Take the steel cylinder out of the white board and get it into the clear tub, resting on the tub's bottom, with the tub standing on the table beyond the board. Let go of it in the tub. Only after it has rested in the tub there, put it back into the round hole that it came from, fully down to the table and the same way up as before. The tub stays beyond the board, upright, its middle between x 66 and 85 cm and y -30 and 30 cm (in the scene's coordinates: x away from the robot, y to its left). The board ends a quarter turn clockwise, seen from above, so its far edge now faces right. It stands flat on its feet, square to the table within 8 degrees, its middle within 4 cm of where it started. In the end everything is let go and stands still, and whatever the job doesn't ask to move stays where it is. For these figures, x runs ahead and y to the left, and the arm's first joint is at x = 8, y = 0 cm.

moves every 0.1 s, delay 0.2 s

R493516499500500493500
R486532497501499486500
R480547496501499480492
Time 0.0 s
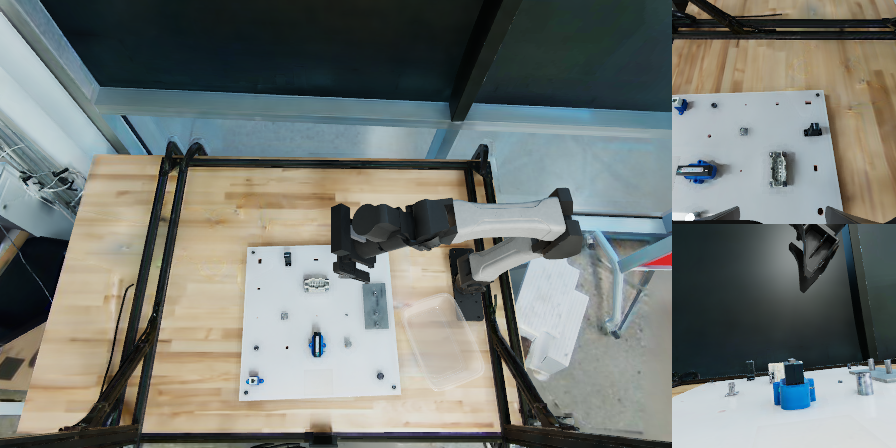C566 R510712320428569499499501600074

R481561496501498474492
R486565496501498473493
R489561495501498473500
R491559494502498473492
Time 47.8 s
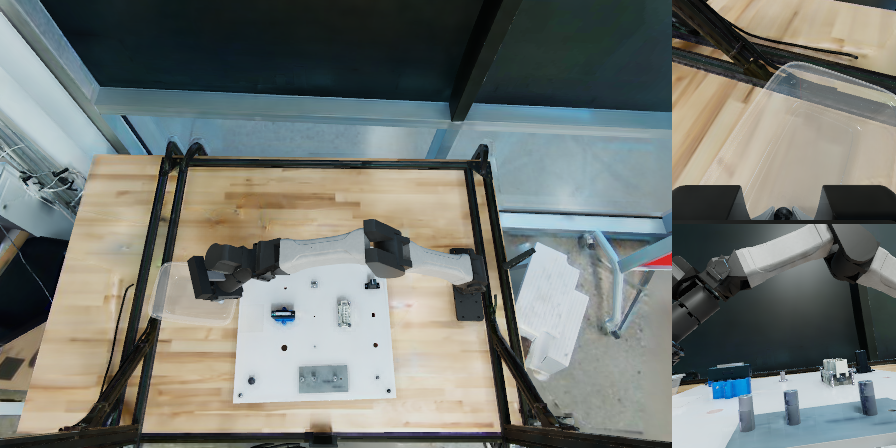C566 R432755308428563473466502594014

hold
hold
hold
R502501500
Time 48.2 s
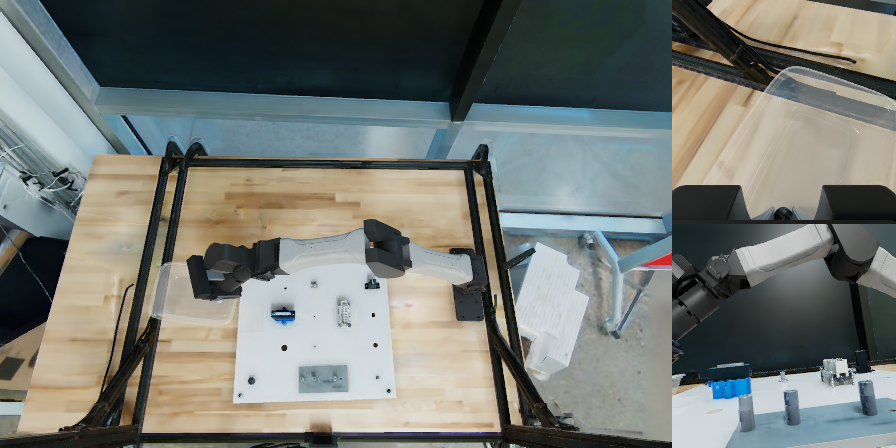C566 R432754308427563473466501594014

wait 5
R502502500500500500506
R502503500
R502503500500500500514
hold
R500500500500500501519
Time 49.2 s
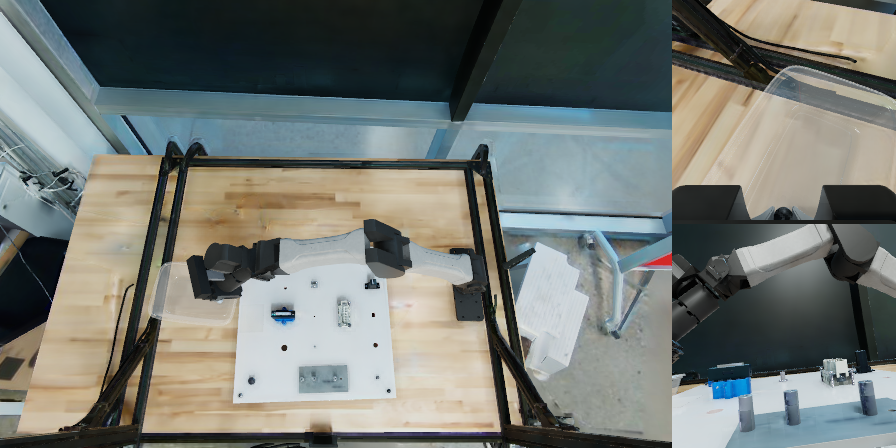C566 R432754308428563473466502594015

R500500500500500501506
R500500500500500500506
hold
hold
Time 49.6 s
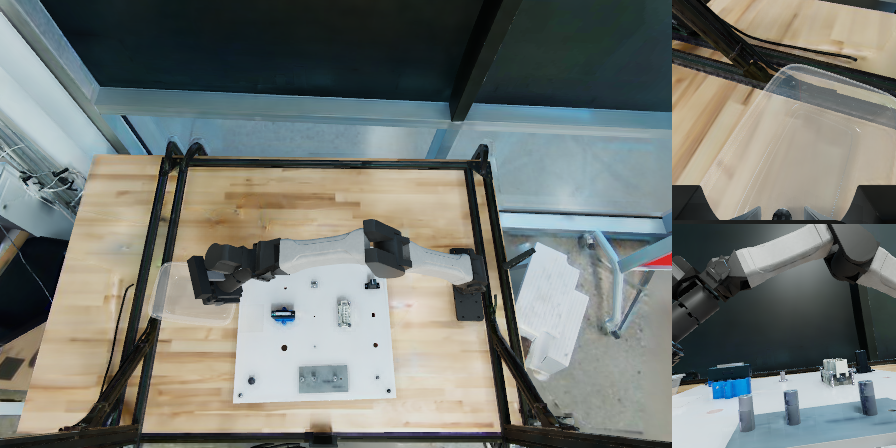C566 R432755308427563473466501594037

hold
R500488500
R500478500
R503467501
R507459502
R515462505
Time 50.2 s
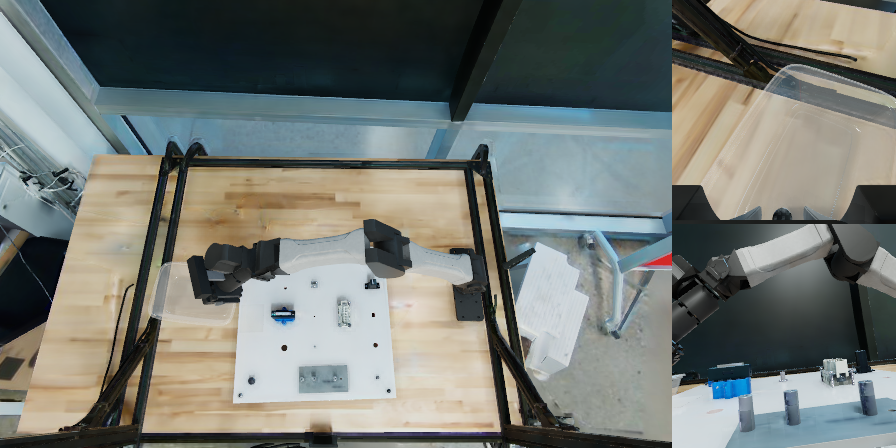C566 R432753308427563473466501594036

R523462507
R519464507
R514471506
R508481505
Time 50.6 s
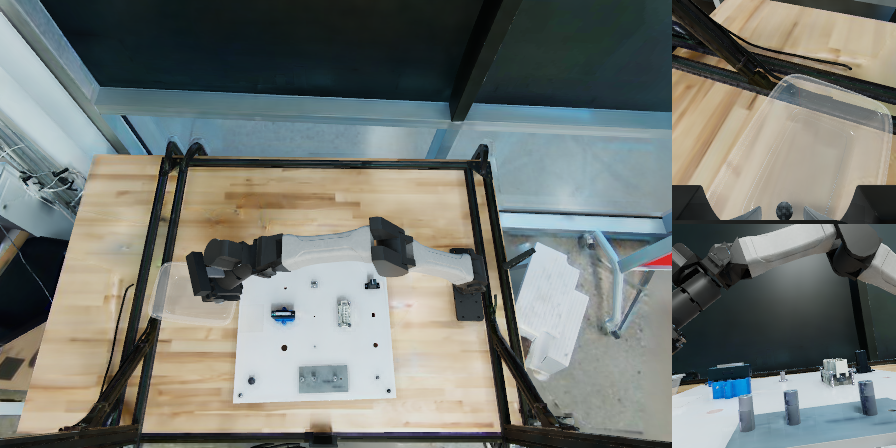C566 R434747309428563473466502594036

R508492503
R508495503
R507494503
R507494502
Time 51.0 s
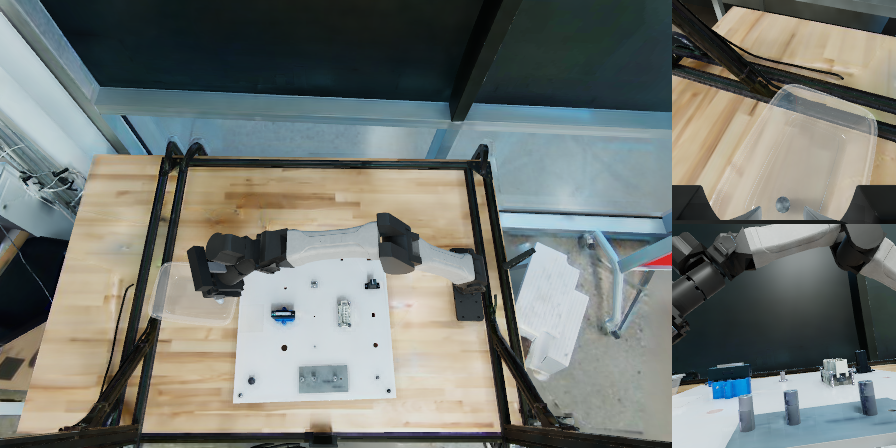C566 R435742309426562473466501594036

R505493502
R503492501
R501493500
R500497499
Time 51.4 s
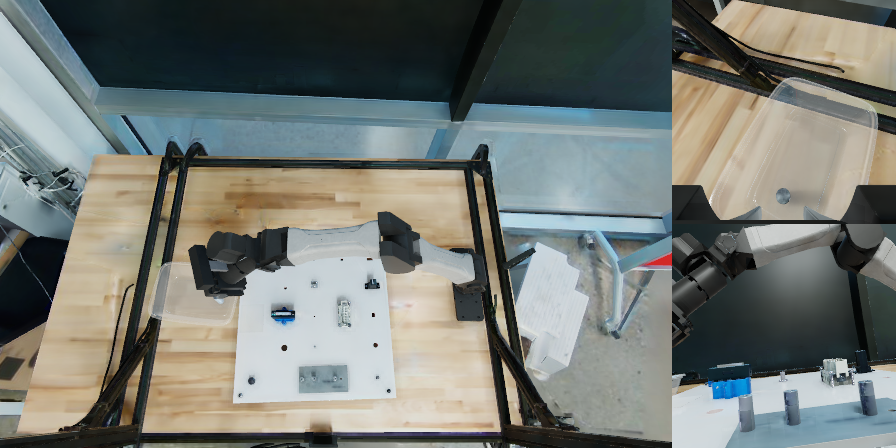C566 R437742310428564473466502594036

hold
R500503500
R500503500
R499503500
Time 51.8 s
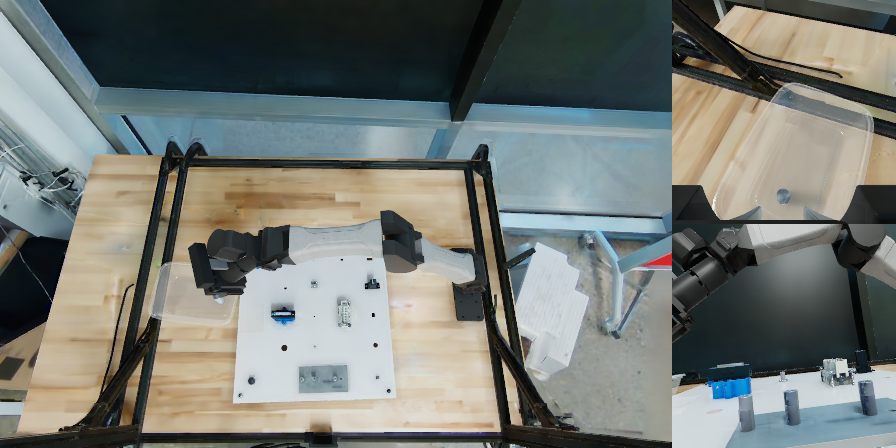C566 R437740310427563473466502594036

R499503500
R499503499
R499503500
R499503500
R499502500
R496514498
R493522497
R491529497
R491529497
R490534496
R490538496
R490539496
R490538496
